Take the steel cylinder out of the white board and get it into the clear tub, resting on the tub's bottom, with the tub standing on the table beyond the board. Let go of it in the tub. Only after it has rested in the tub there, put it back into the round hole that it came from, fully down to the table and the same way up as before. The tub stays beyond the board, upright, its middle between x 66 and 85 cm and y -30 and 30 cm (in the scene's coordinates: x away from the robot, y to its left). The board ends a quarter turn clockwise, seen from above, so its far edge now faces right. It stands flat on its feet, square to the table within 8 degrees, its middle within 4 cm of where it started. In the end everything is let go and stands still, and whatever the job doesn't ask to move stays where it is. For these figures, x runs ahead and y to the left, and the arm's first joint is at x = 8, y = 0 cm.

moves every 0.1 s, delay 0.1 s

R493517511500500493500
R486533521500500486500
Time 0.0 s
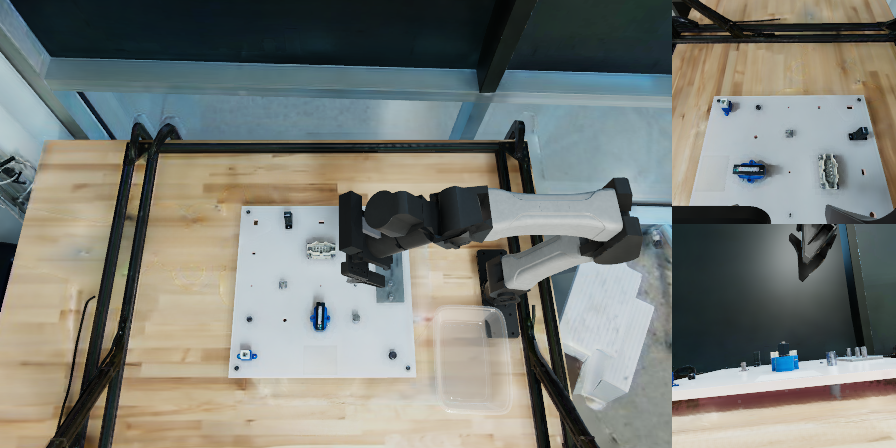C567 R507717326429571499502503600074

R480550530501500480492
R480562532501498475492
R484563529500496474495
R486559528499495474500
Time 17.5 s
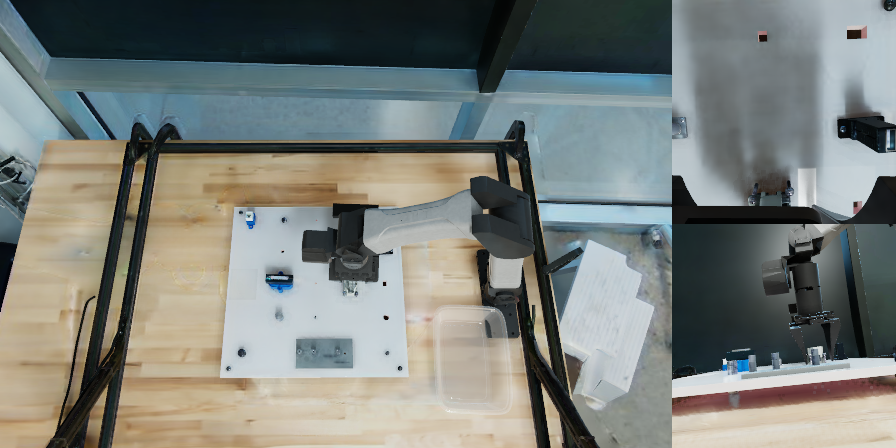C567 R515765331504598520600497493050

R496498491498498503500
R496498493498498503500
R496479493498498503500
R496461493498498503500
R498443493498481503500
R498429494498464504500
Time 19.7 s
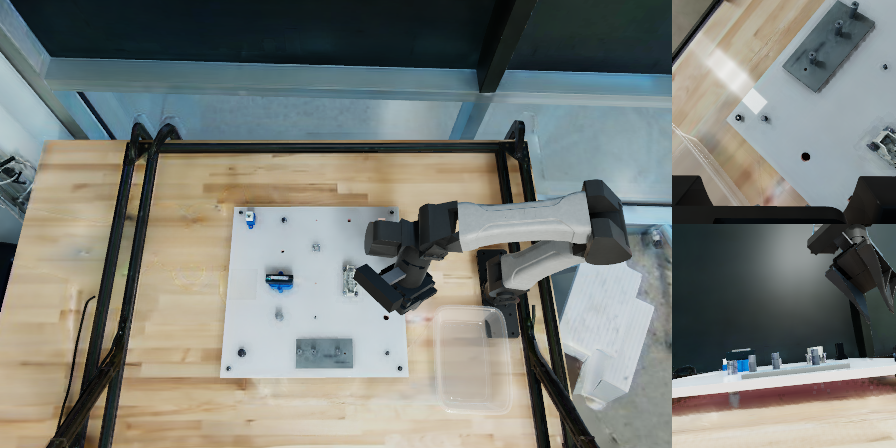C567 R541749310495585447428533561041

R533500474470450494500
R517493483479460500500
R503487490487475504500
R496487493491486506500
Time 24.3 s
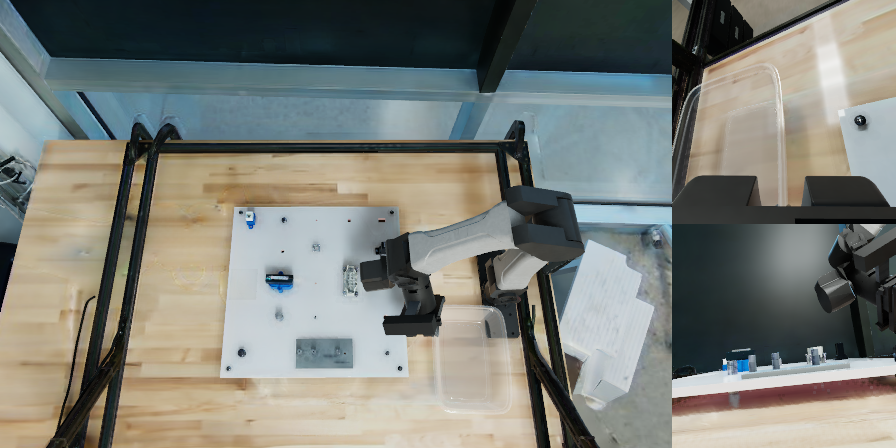C567 R555763298530568433412546508005

hold
R491479499500504500496
R482458498500509500496
R466444498500515500496
R457440497500520499496
R460453500499521495496
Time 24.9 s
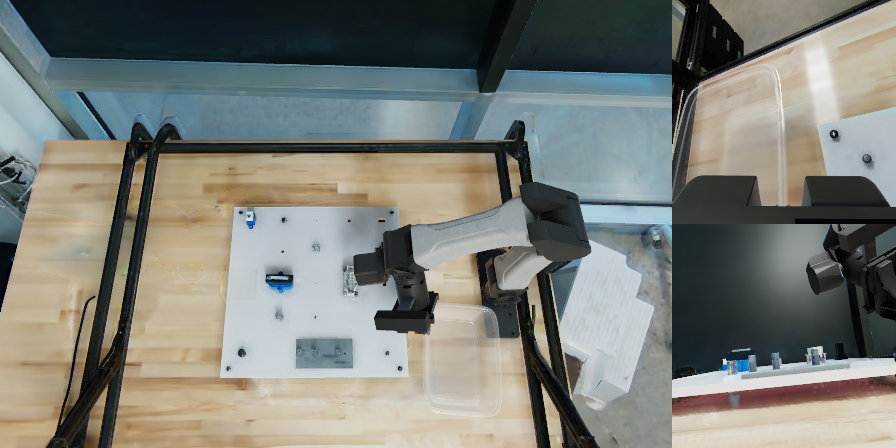C567 R544751298519570431410540516005

R465466503499520492496
R467475505498518491496
R478486503498513490496
R475490506498516492496
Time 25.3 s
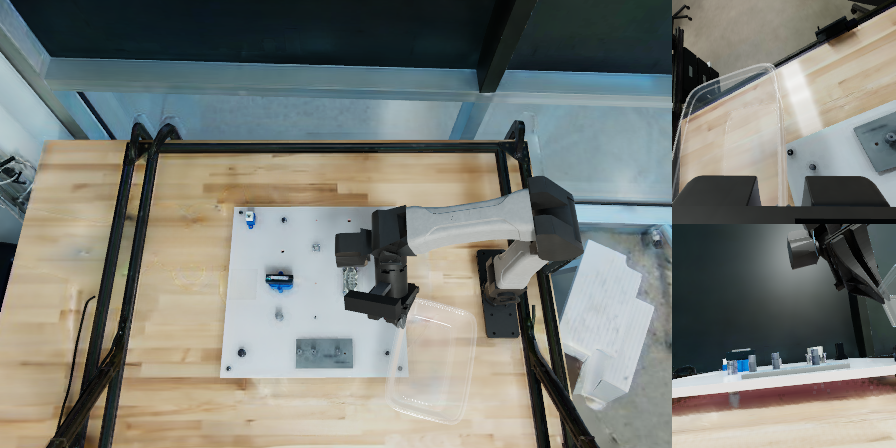C567 R531742299508569428414541531005

R470492508498520493496
R459493512498523495496
R449495513499522498496
R444497514499521499496
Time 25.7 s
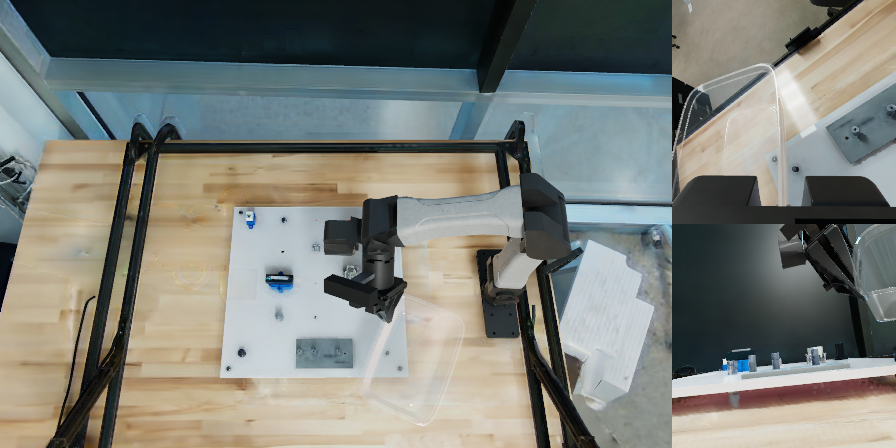C567 R524740302499569427424546545005

R458498510499515500496
R458498511499515500496
R456498513499516500496
R447498516499518501496
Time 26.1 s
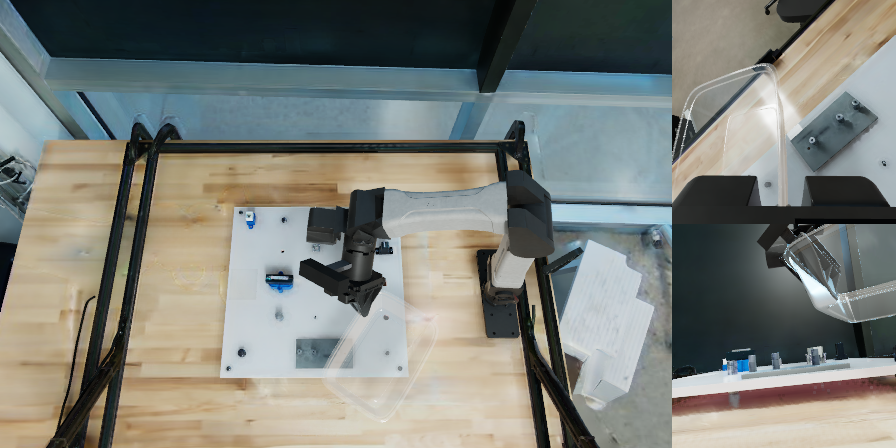C567 R513739305489569428432547556005

R457499514499515501496
R457500514500515501496
R455499515500516500496
R447500518501519501496
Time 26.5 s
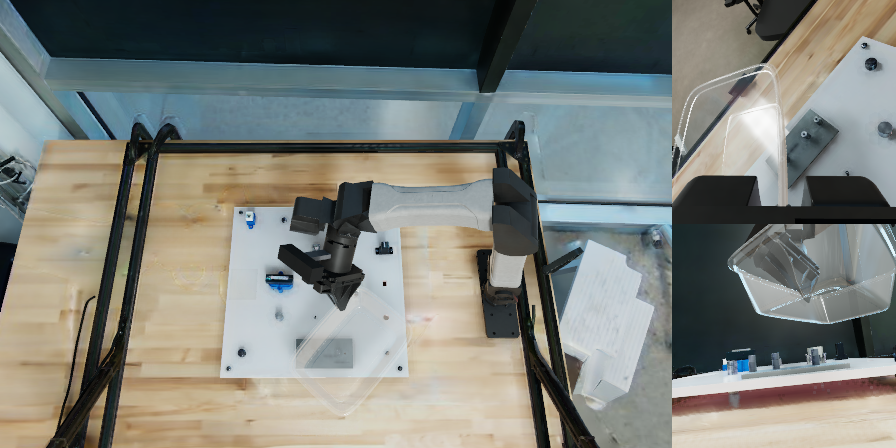C567 R502739308479568429440548564005

R457501517501515501496
R457502519502516501496
R454502520502517500496
R446502523503520500496
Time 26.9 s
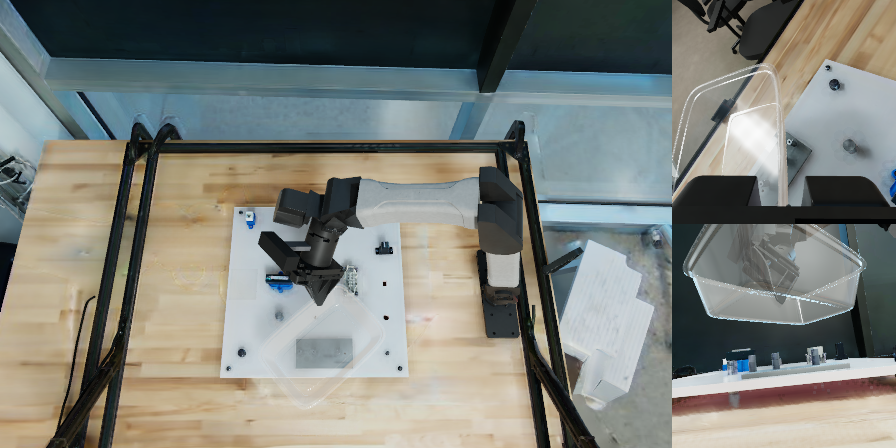C567 R491738311470567432449549571005

R457503521503516500496
R457503521503517500496
R455503522502518500496
R446503524502520500496
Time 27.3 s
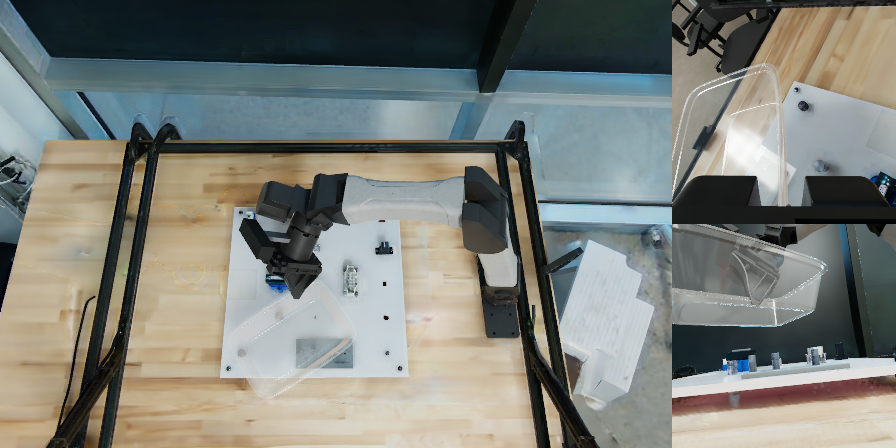C567 R480737314461567437459549577005

R457504522502516501496
R457504523503517500496
R456504523502518500496
R446503525503521500496
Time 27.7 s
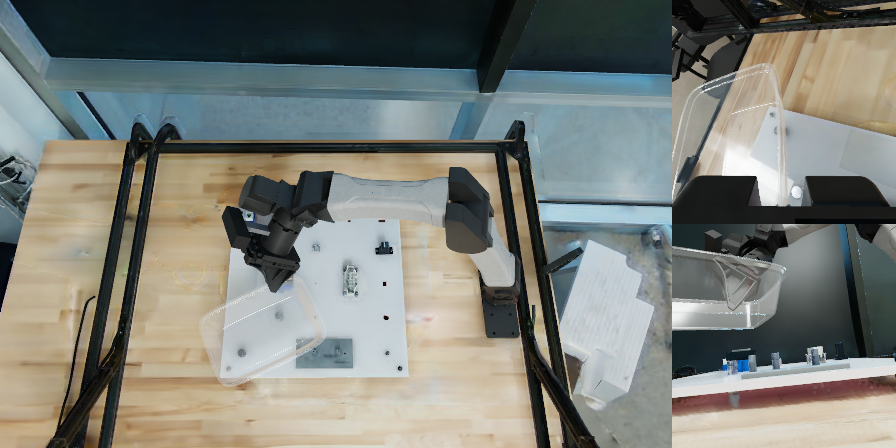C567 R468737318453568443470548582005

R445506526502524500496
R445509526502527499496
R447516523502526499496
R446520520502523500496
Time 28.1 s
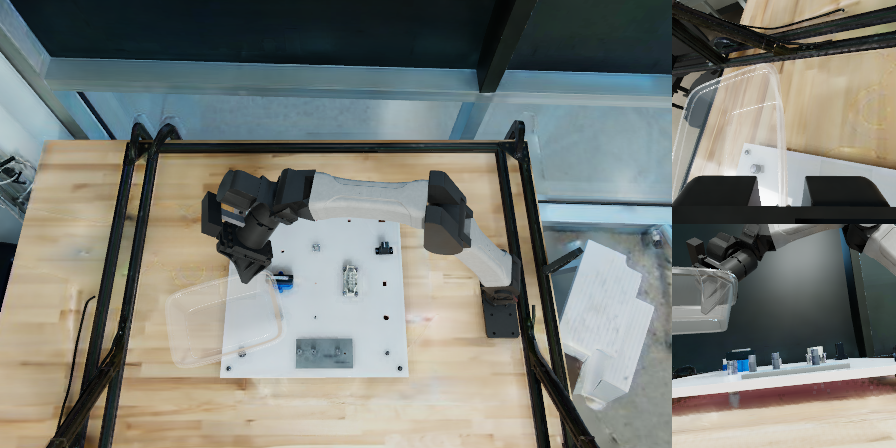C567 R454738323443568454487548587005

R447524518502521500496
R460520514502516500496
R464524510502516500496
R464526506502517500496
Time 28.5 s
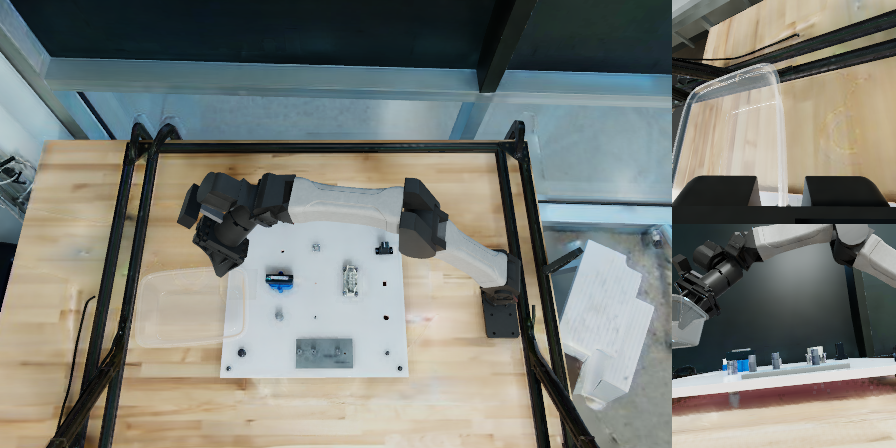C567 R443744328438569464502547588005

R459529506502518502496
R467525506502515502496
R477526508502511501496
R481523509502508502496
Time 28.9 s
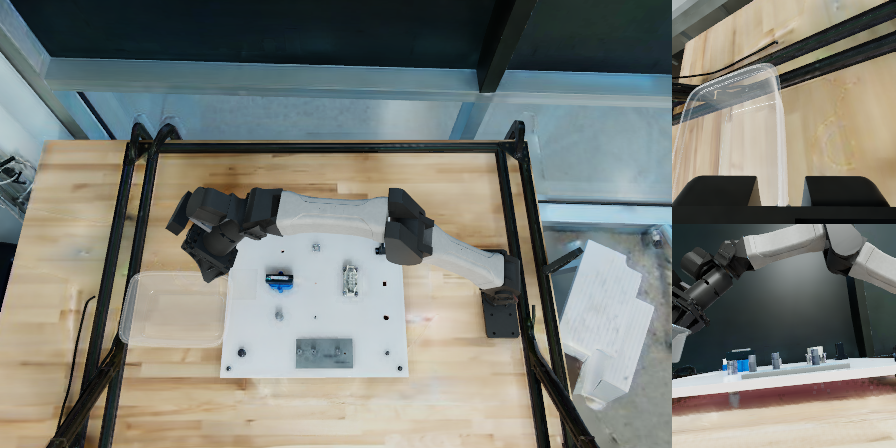C567 R436751327435570471512547587005

R482522510502506503496
R484524509502505503496
R487526508502504501496
R490528507502503500496
